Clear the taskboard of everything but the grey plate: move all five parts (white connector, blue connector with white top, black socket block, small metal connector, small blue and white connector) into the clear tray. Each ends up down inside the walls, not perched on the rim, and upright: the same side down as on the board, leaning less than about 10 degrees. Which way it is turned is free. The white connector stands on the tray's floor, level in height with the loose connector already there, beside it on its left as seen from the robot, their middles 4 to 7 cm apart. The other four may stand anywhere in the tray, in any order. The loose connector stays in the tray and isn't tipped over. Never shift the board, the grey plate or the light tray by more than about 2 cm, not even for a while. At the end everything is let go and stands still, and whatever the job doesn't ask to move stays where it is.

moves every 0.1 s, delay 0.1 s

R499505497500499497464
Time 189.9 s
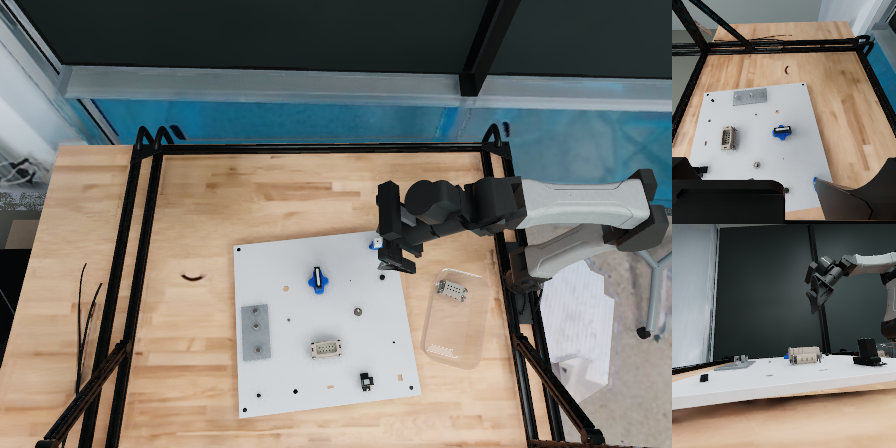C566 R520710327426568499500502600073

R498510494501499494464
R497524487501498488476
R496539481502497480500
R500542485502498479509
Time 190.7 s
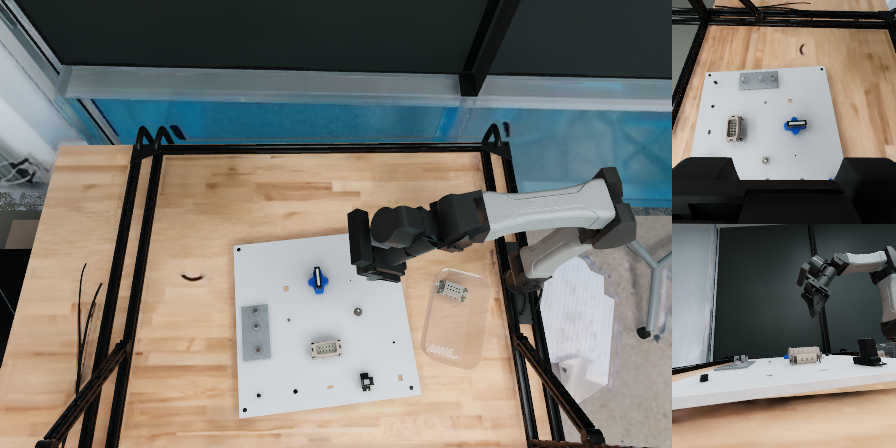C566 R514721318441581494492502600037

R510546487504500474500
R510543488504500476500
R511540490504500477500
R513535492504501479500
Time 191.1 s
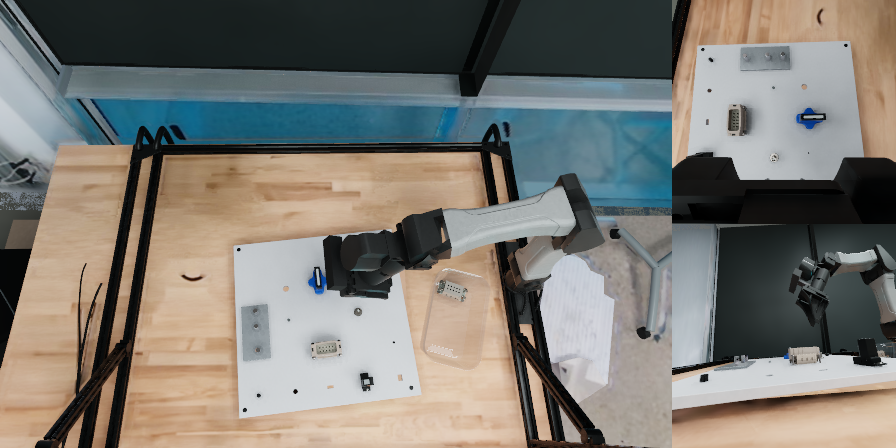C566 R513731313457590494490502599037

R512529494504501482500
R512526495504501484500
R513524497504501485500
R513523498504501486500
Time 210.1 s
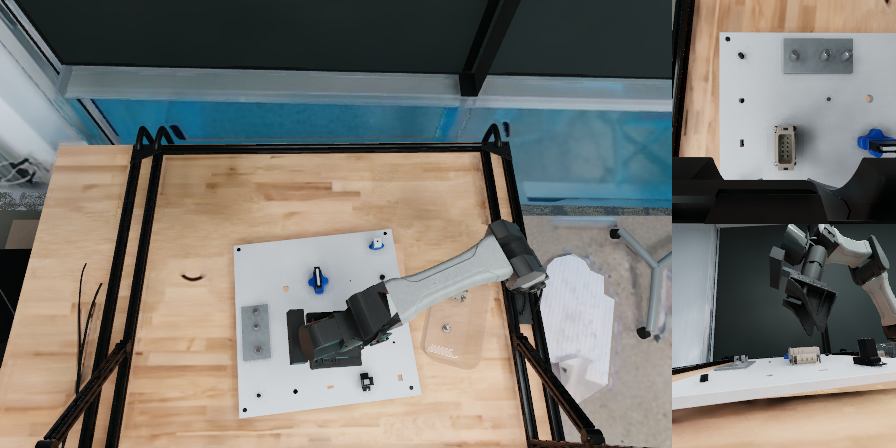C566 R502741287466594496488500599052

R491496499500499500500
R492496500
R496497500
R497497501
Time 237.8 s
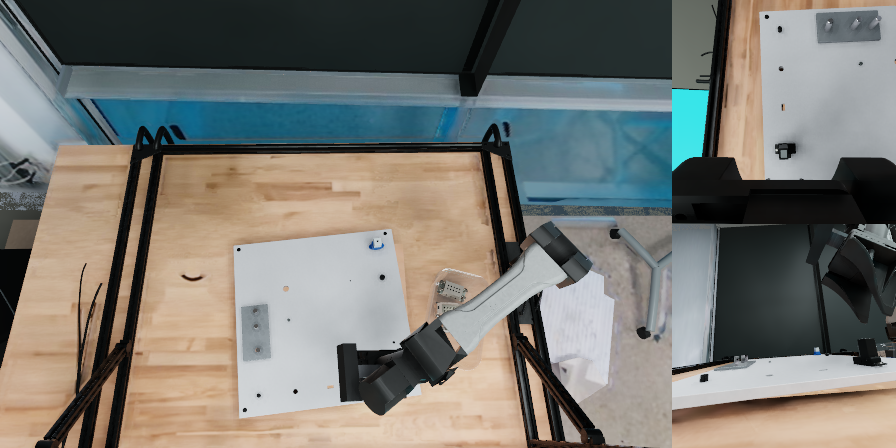C566 R522739270460591496492501600034

R500501502502499493500
R500501502502499494500
R500501502502499494500
R502501503503499494500
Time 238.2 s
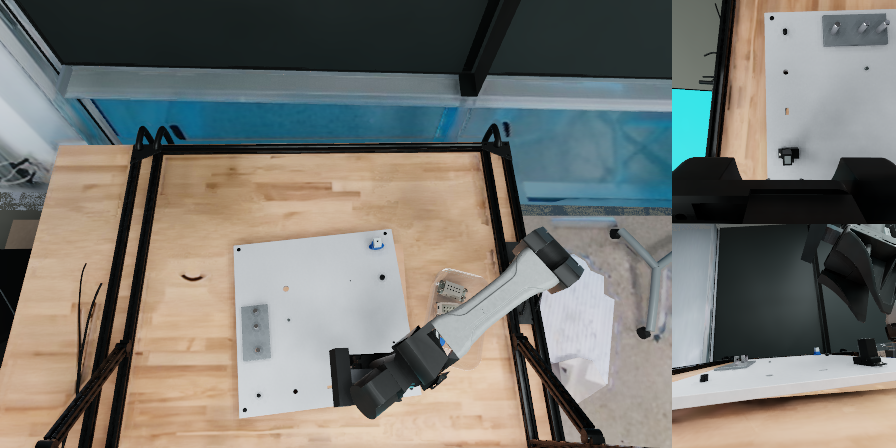C566 R519739269461592495490501600034

R504502504503499495500
R506502506502500495500
R506502506502500495500
R506502506502500495500
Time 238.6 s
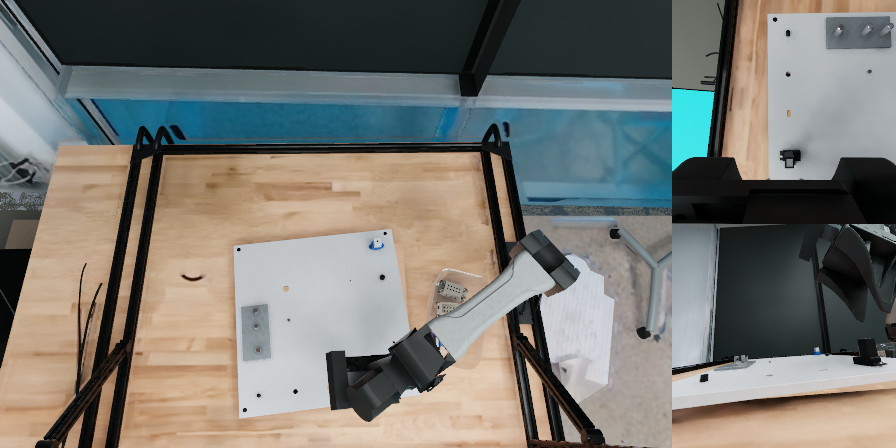C566 R519739268462592495489501599034

R506502506502501495500
R505502505502501496500
R503501503
R502500501
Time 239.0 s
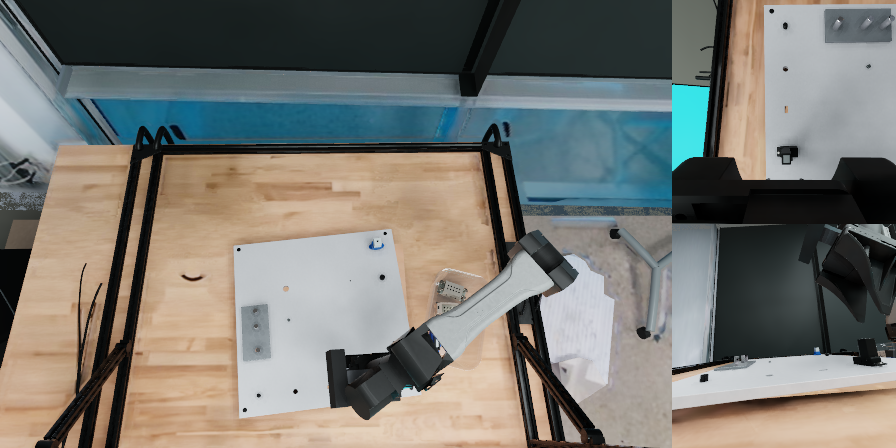C566 R520739270466594497490500599034

hold
hold
hold
hold
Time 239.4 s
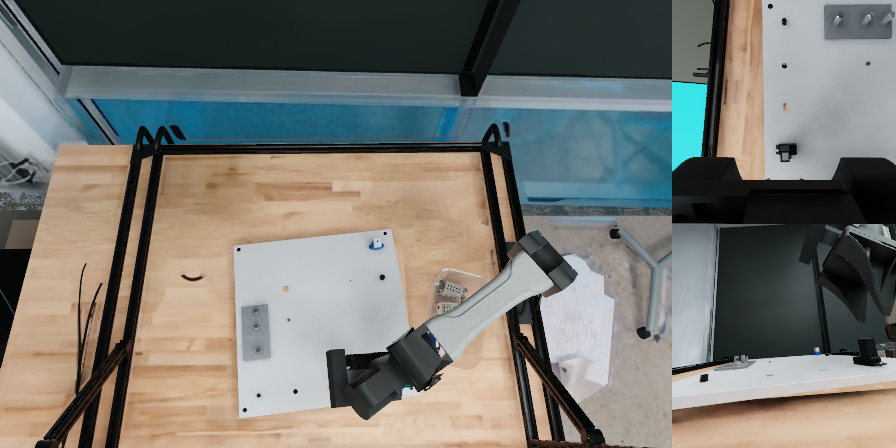C566 R521739270466594497490499599034

R497505499
R495510499500499501500
R492518499
R490523499
R489525498
R490523498499498501500
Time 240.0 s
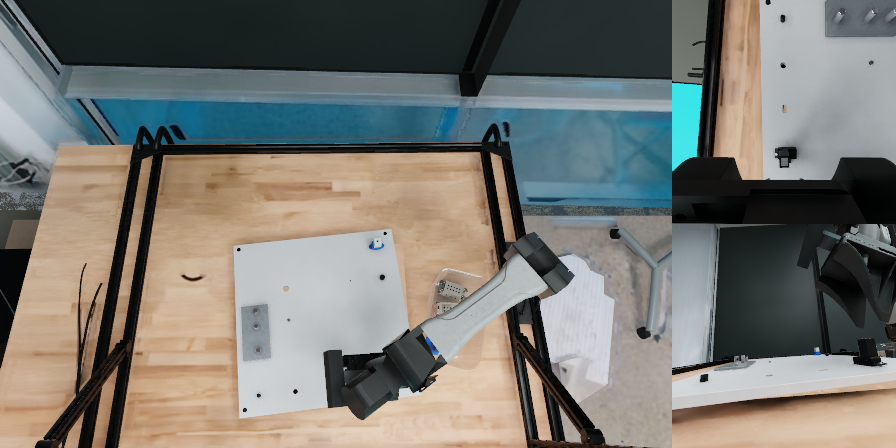C566 R519744270467594498490499600034

R491519497499497502500
R491516497498497502500
R492516498499498502500
R493517498
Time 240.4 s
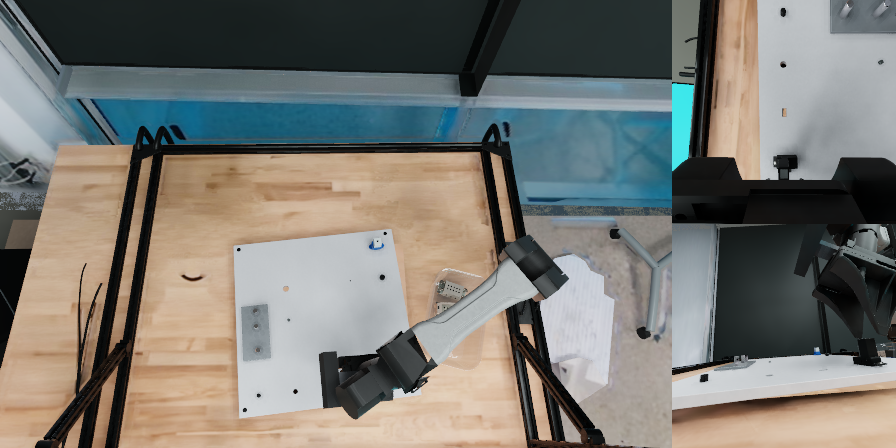C566 R518747270468595497489499599034

R494517498
R496515498
R495513499
R495513499
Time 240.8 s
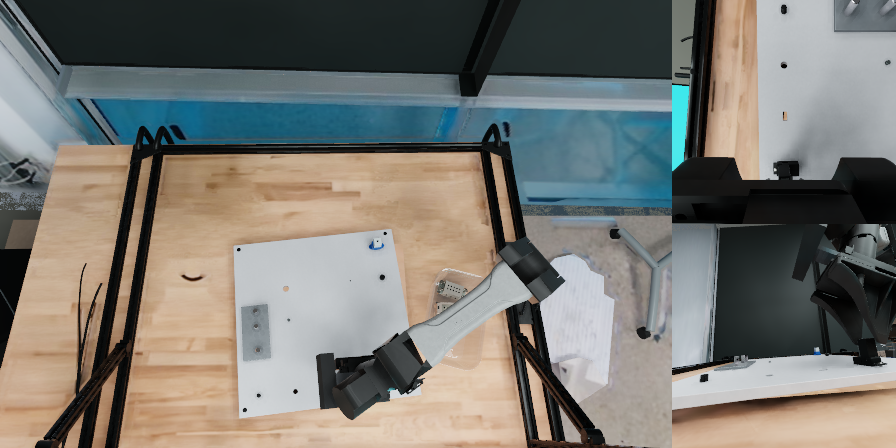C566 R517749270468595497489499599034

R496512499
R497511499
R498509500
R498508500
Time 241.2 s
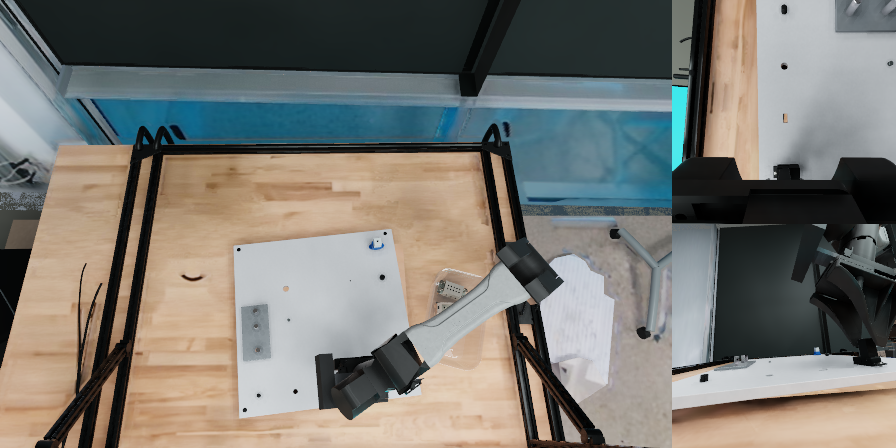C566 R516750270467594497489499599034

R498508500
R498508500
R498506500
R498503499
R498501498
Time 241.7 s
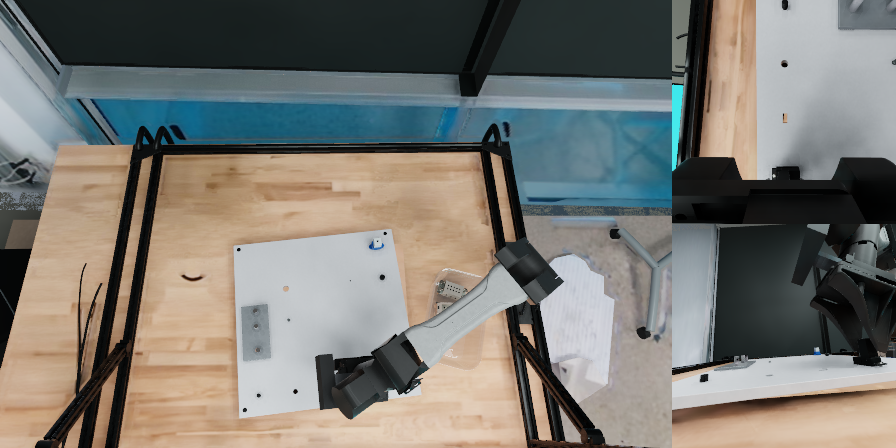C566 R516752270467594497488499599034

hold
hold
hold
hold
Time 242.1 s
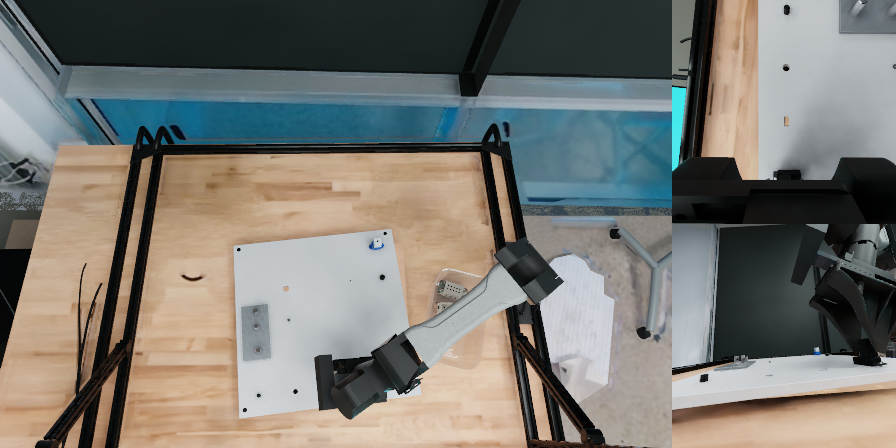C566 R515752269466594496488500599034

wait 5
R501501501500500500473
R501501501500500500473
R501500500500500500485
R499498501
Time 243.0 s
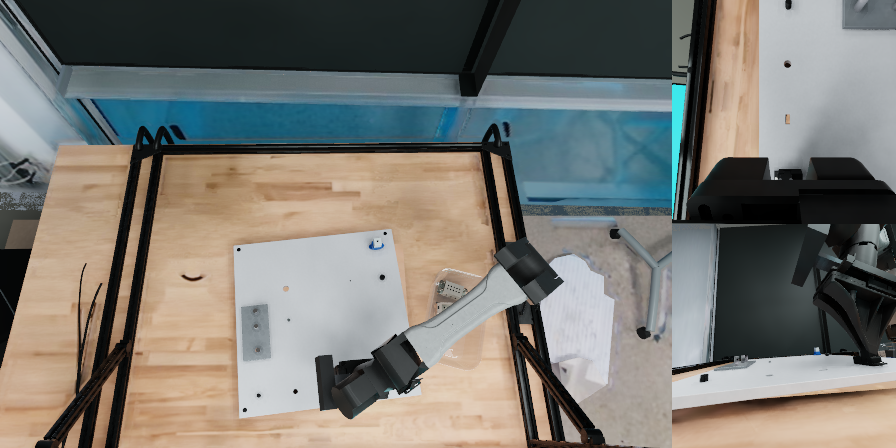C566 R516753269467594495488500599010

R499498501
R499498501
R499498501
R500493501
R501488502
R509475506501502501490
R517461510501503501490
R528454517501505502490
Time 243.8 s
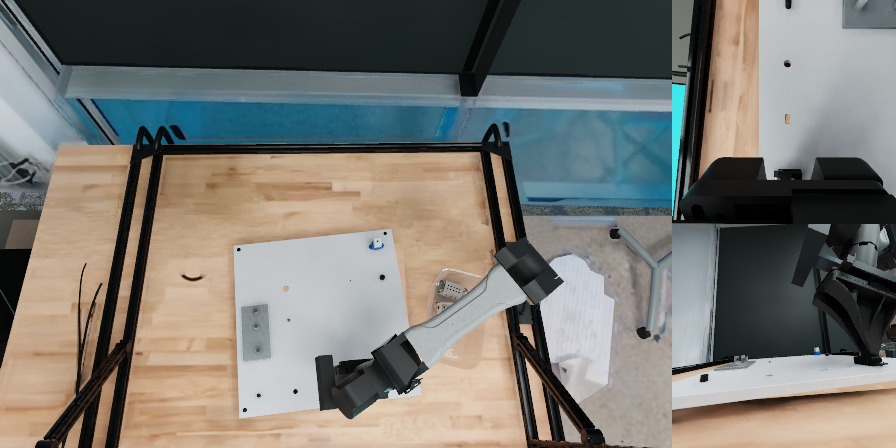C566 R517752270468595497488499599011

R535450521500507503490
R539455523500509503490
R543470524501510501490
R546483525501511500490
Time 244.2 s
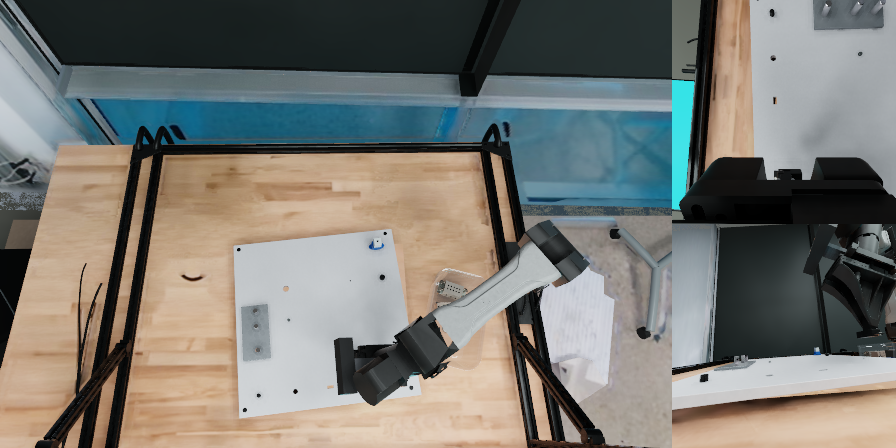C566 R526740275464593497493500600011

R548490527502511499490
R536490520501509500490
R533488518500509501490
R534488519500510502490
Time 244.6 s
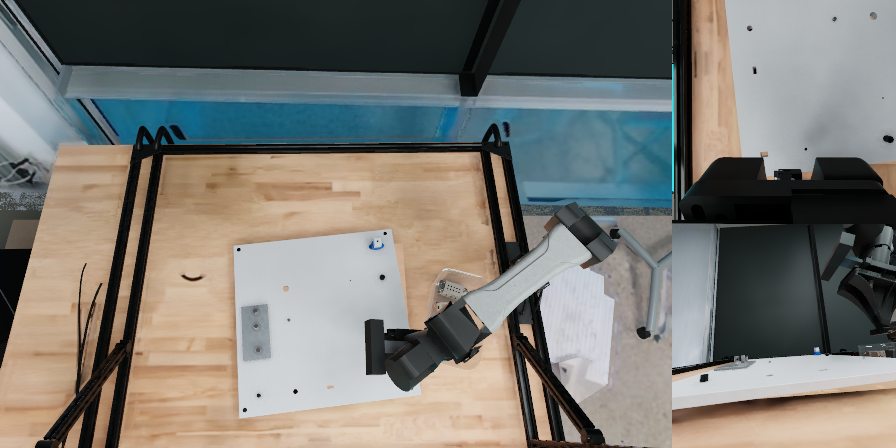C566 R538740282466594502500498600011

R541490524500511502490
R534490519500509502490
R534491520500510502490
R535493521500510502490
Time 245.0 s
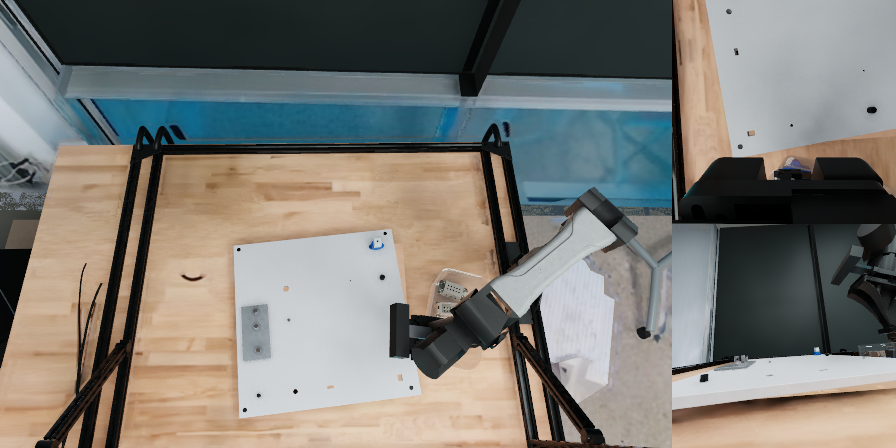C566 R548739287465593504507499600011

R542495525500511501490
R532494520500509501490
R531498520500508501490
R533504521501507501490
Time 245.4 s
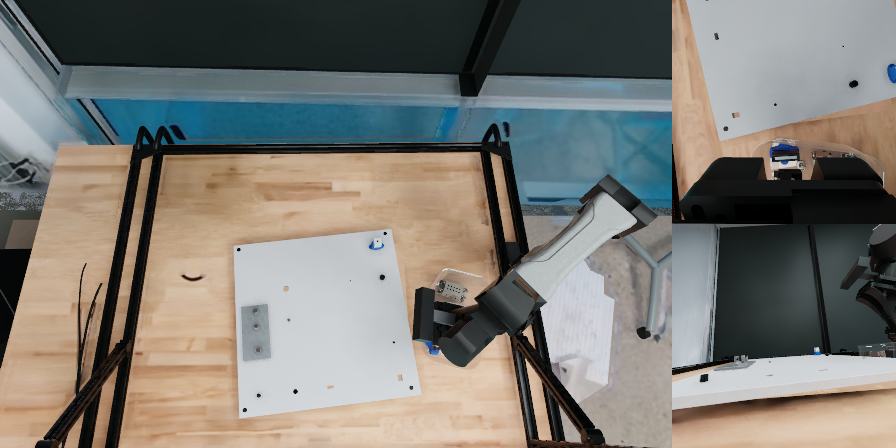C566 R558739293464593506514499599011

R529504518501506500490
R522509514501505500490
R513516510500504501490
R509525507500503501490
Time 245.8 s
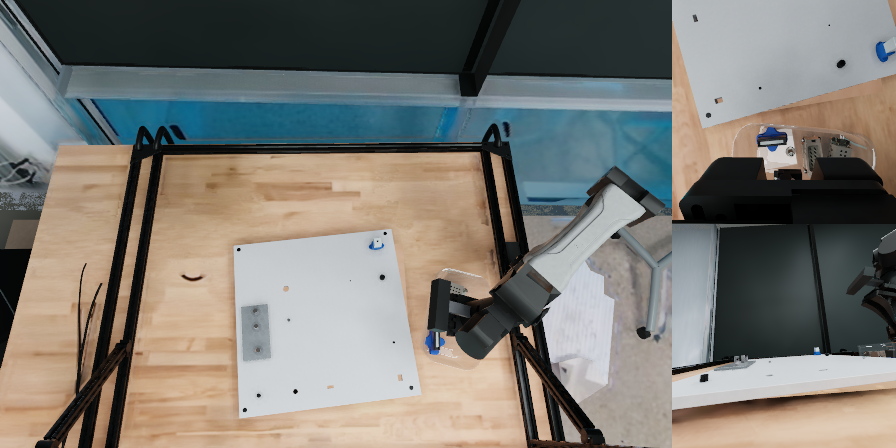C566 R567744298467594509516496599011

R502524501498502503490
R494515494496502506490
R491511491495502507490
R490509490495502507490
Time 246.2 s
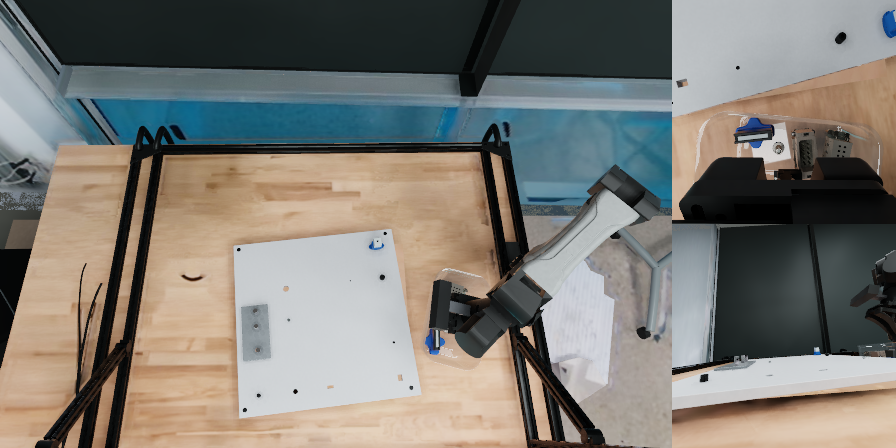C566 R570751301469594512516493598011

R491512491495502506490
R491514491495503505490
R491516491495503504490
R492519490495503503490
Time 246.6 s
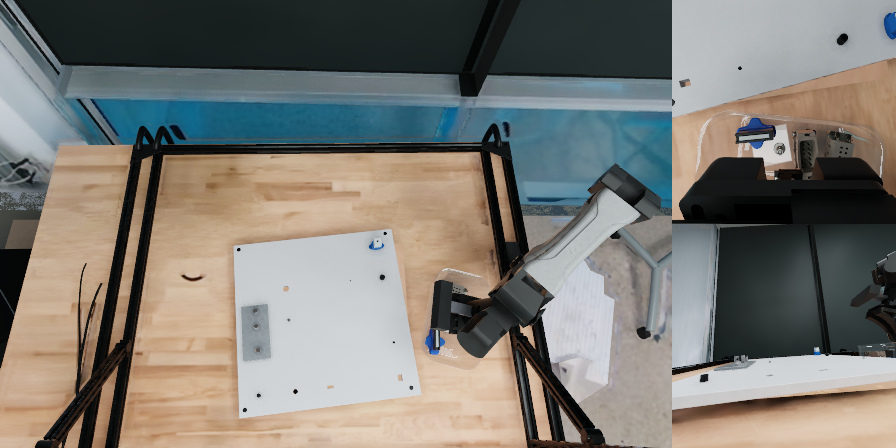C566 R570751300467594511516494599011

R493521490495502502490
R493522489494502502490
R493522488493502502490
R493521489494502502490
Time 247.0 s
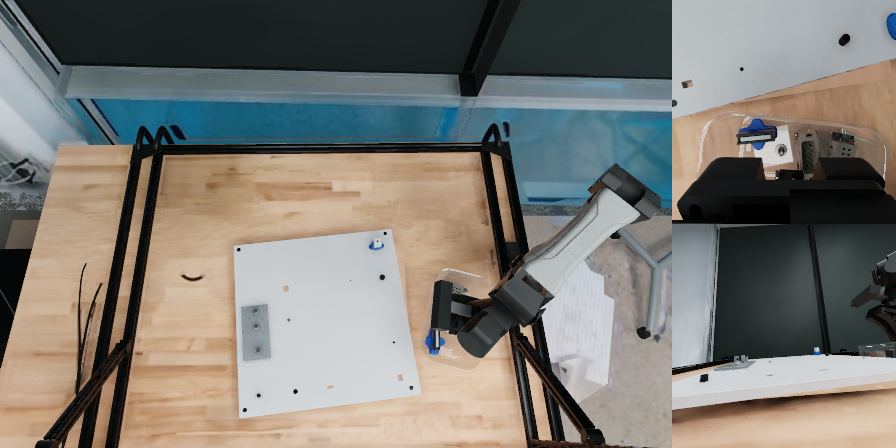C566 R570752300466594509516496599013

R494520490494502502490
R494519490494502502490
R494519490494502502490
R494519490495502502490
R494519490495502502490
R494519490495502501490
R494519490495502501490
R494519490495502501490
R494519490495502501490
R494519490495502501490
R494519490495502501490
R494519490495502501490
R500500500500500500490
hold
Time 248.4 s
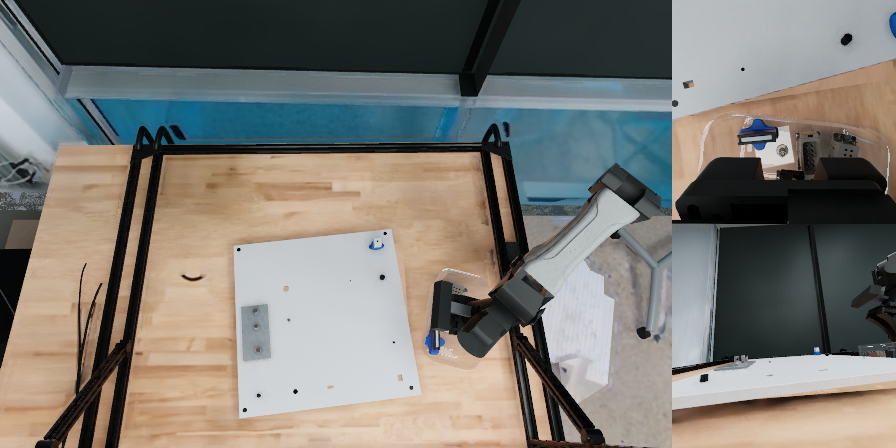C566 R569752300466594509516496599013

R501497501
R501499502
R501498499499501498490
R502498496498502497490
R500497494497502498490
R497497492497502499490
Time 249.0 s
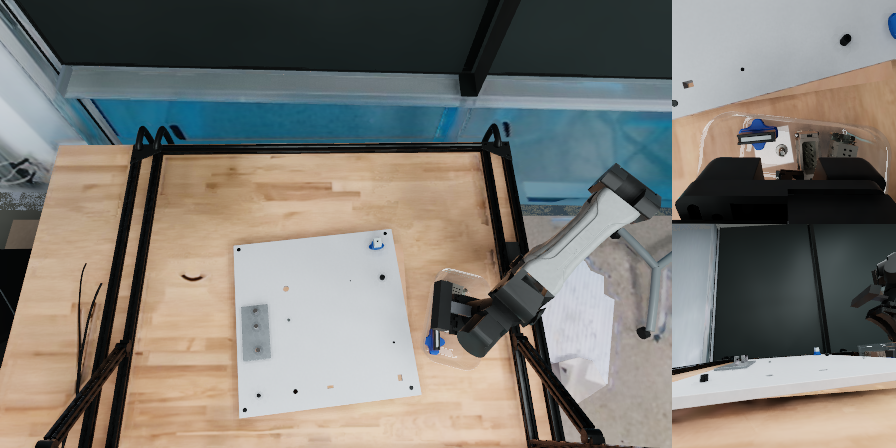C566 R569752300466594510516496599013

R496496492496502500490
R496496492496503500490
R497496492496502500490
R497496492496502500490
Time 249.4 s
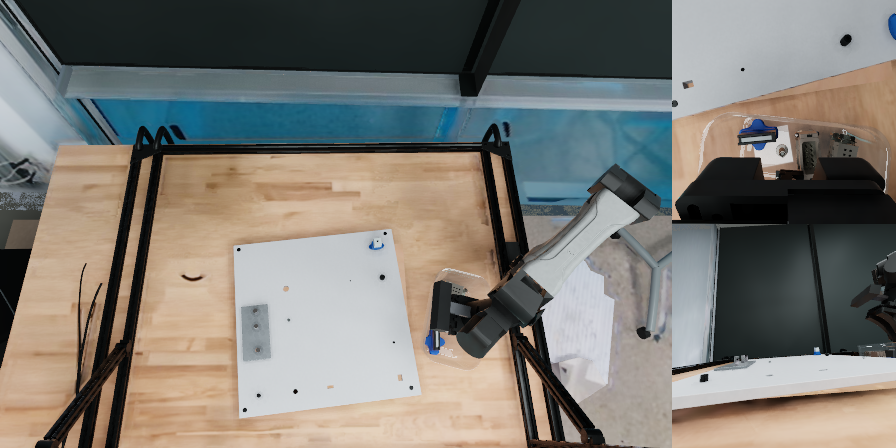C566 R569752300467594510516495599013

R497496492496502500490
R497496492496502500490
R497497492496502500490
R497497493496502500490
R498497495497502500500
R497496496498502501500
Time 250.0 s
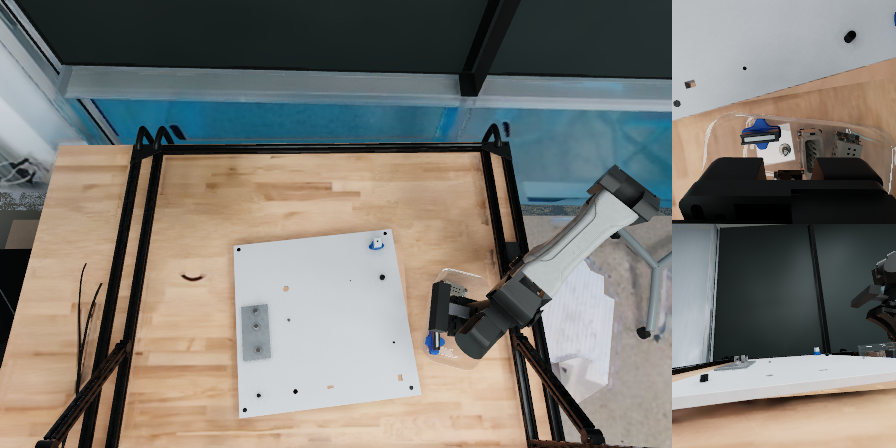C566 R570752298469595508517497599011

R496496497
R497496498
R498498499
hold
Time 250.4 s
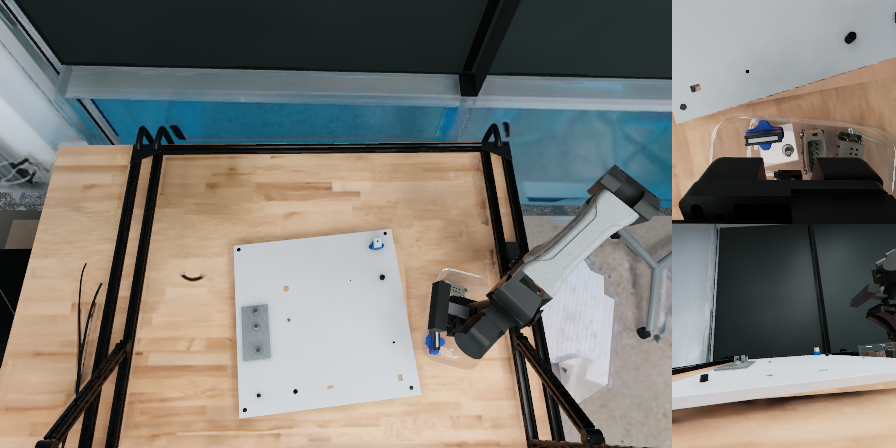C566 R569751297468594507518499598011

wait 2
R499502501
R499504501500499501490
R498509500
R499512501
R501514503
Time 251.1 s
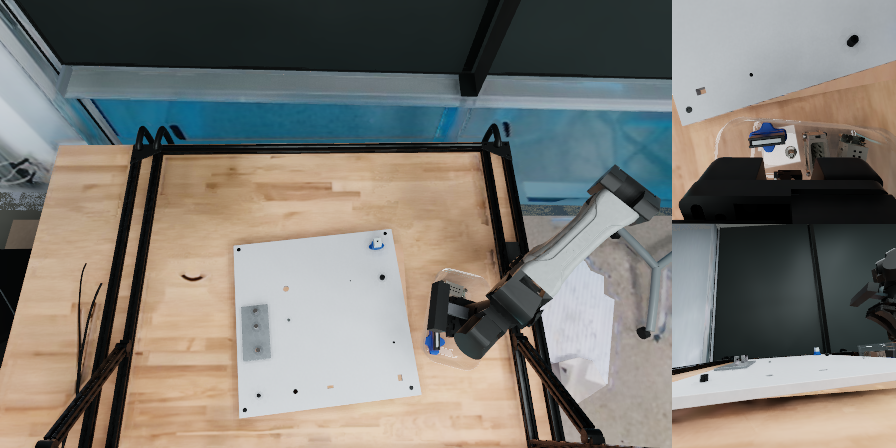C566 R567751296465594505518501598011

R504517505
R505518507503499499490
R505519507503499499490
R505516507503499499490
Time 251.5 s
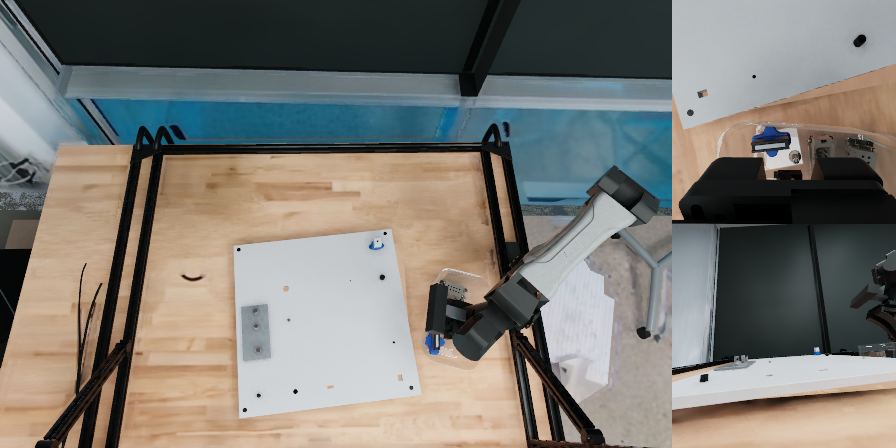C566 R567754296465594505518502598011

R505515507503499499490
R505514506503499499490
R505513507503499498490
R506511508503499498490
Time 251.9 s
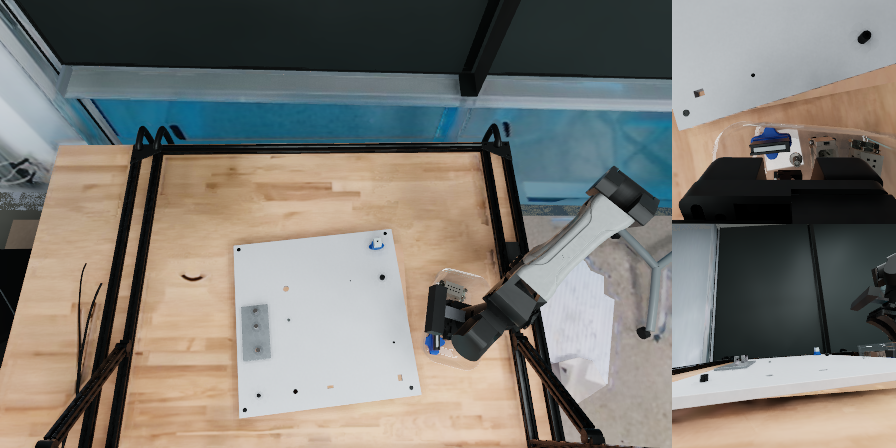C566 R566755295465593504518502598011

R506510508503499498490
R506509508503499498490
R507510509503499498490
R506508508503499498490
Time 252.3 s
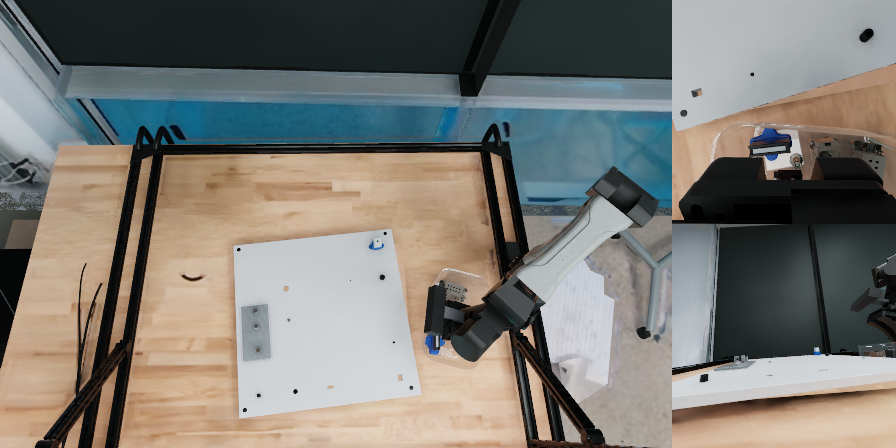C566 R567757296465594505518501598011

R503504505
hold
hold
hold
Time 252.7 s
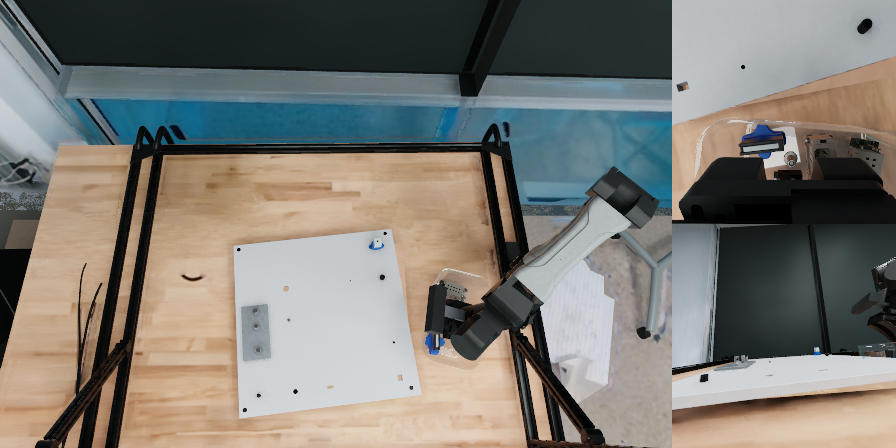C566 R568758297467594506518500598011

R500500501500500500514
R500500500500500500511
R500500500500500500511
hold
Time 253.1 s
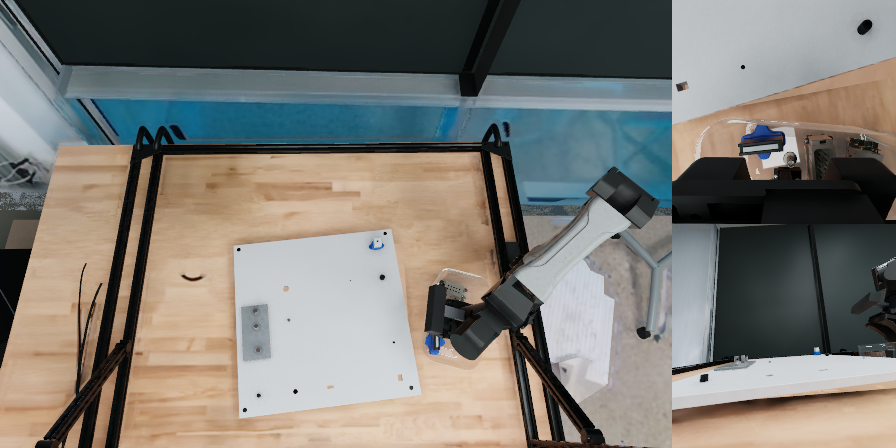C566 R568758297467594506518500598021

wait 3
R501494500
R501487500
R500472503
R498456507
R487449520500498502516
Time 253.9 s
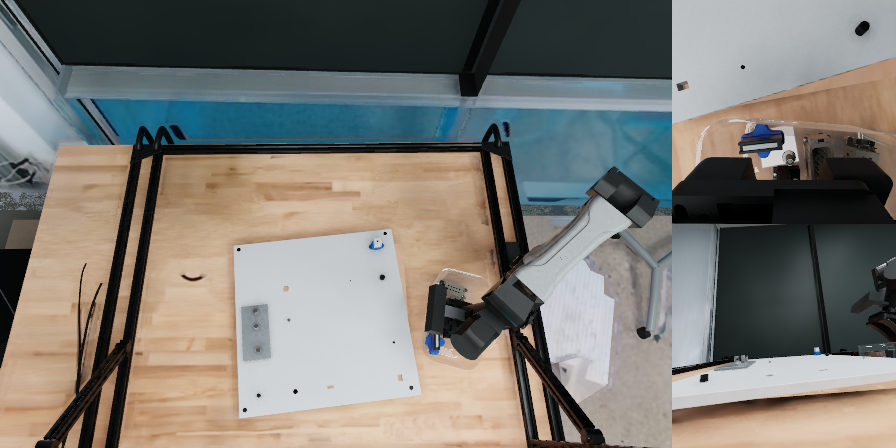C566 R567754298466594506518500598021

R481452534501497501516
R482470542502493498508
R485483540503489496500
R485489535502485497500
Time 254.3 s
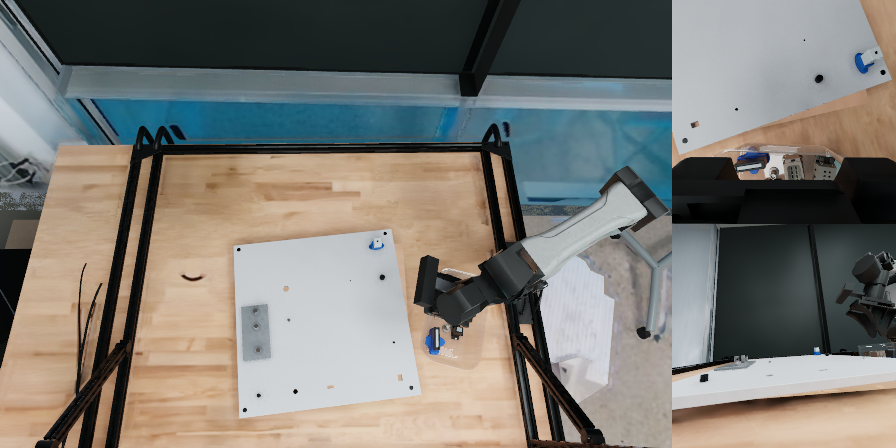C566 R558744310463593509521499598037

R489490521500486498500
R482489519499486500500
R476490520498486501500
R469491526497487503500
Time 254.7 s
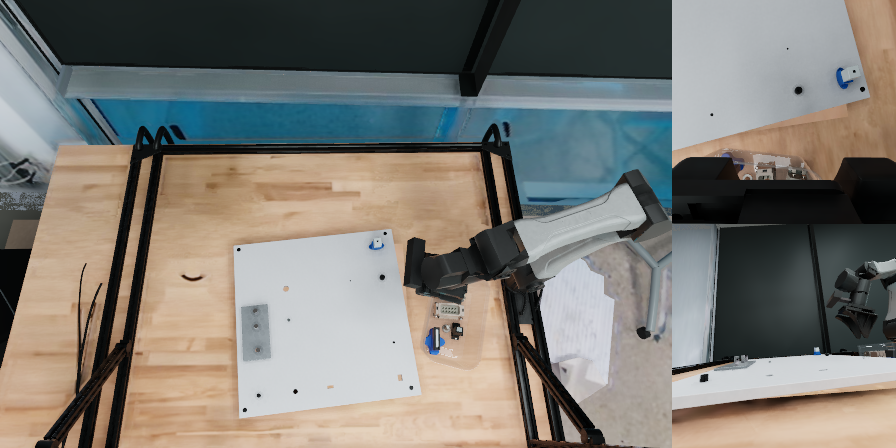C566 R555743320467594507513497599037

R471490519497488504500
R469490517497487505500
R466489519498486505500
R463489526498487506500
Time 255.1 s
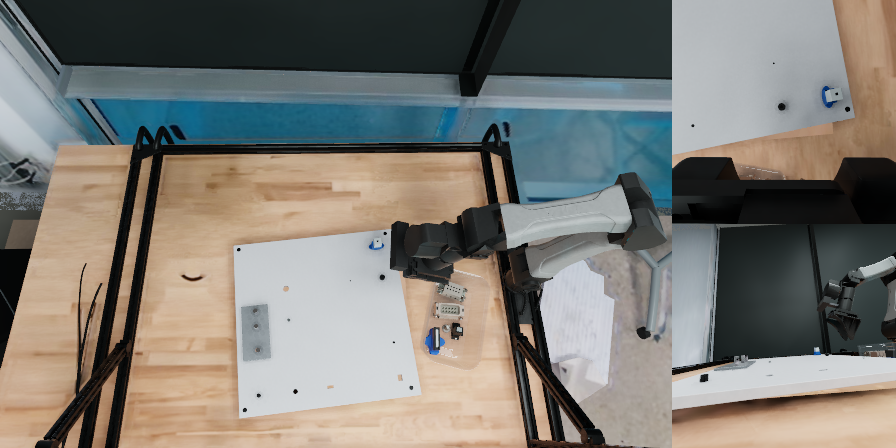C566 R548743329467594504506498600037

R468490521498489506500
R468490520498488506500
R469490518498488506500
R468490520498490505500
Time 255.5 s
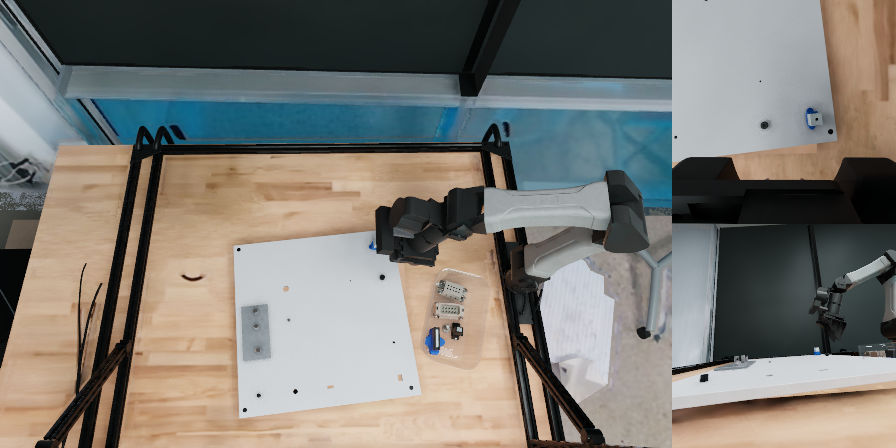C566 R541743338465594500498499600037

R471490518499491506500
R475491513499491505500
R479491510499493505500
R481492508498494504500
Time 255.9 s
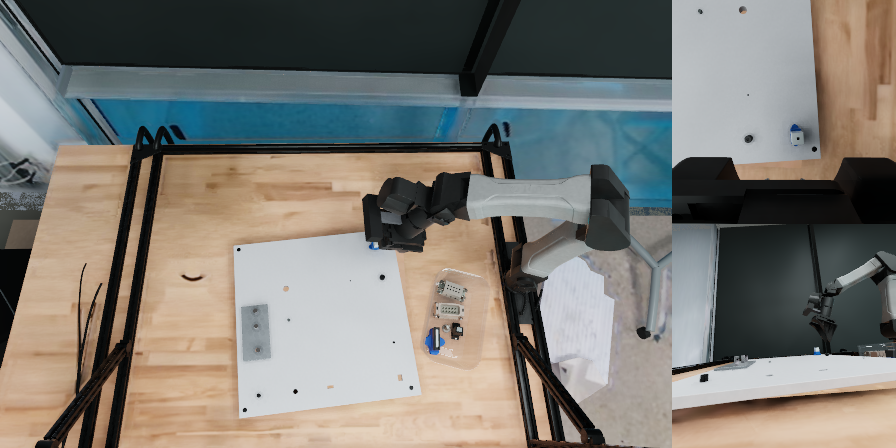C566 R535742344464593498493499600037

R483492507498495504500
R484492506498496504500
R485492505499496504500
R484491505499496504500
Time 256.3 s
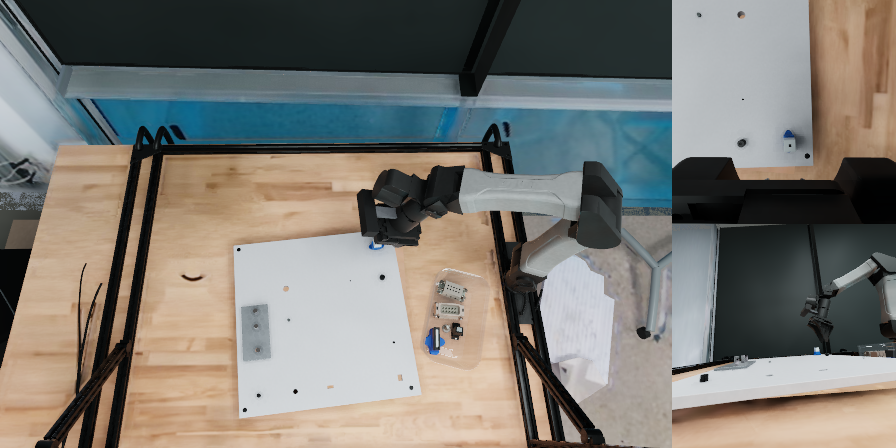C566 R533742347463593497490499599037

R484491506499497504500
R485492505499497504500
R488493502498498503500
R490493500498498503500
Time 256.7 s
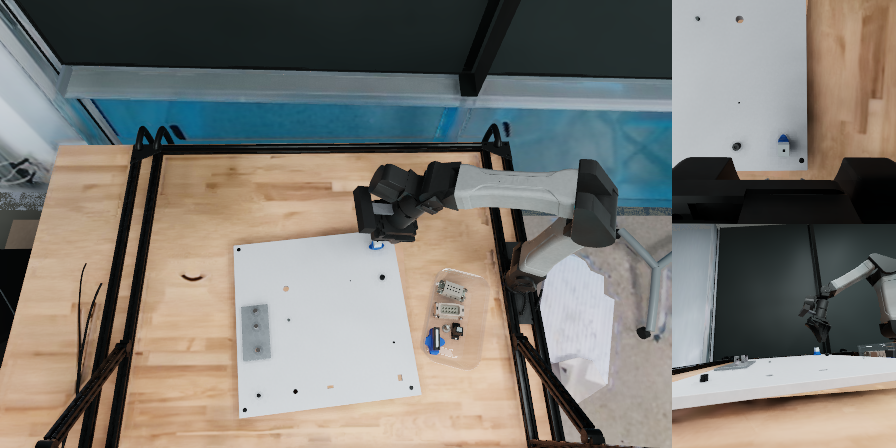C566 R532742348462593496488499599037

R491492499498499503500
R491492499498499503500
R491492499499499503500
R493494499
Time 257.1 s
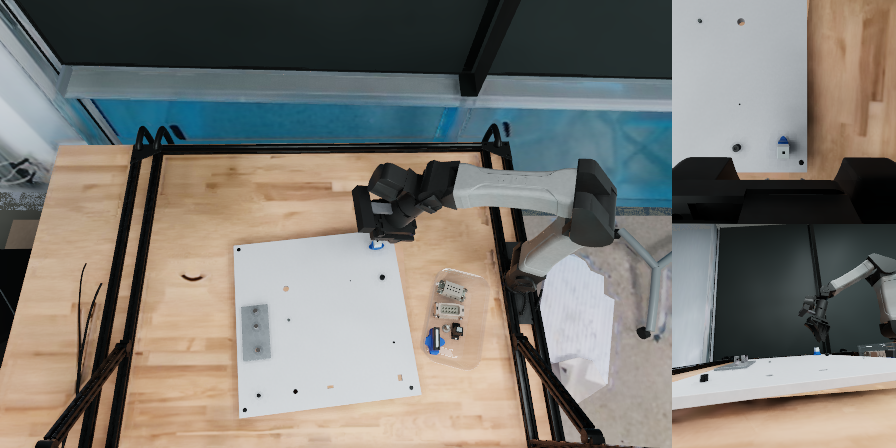C566 R530741348461592495487499599037

R497497499
hold
hold
hold
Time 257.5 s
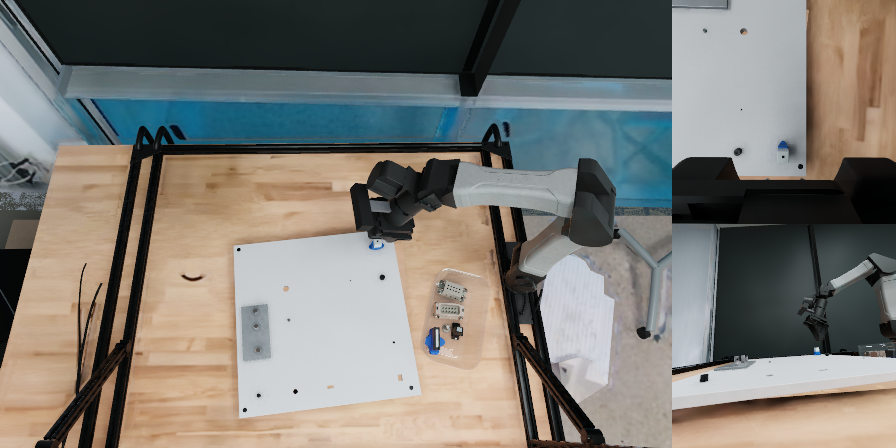C566 R529740348460591495487500599037

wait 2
R499505499500501500500
R497510499500503500500
R493518498500504500500
R491523497500505500500
R493526497500506499500
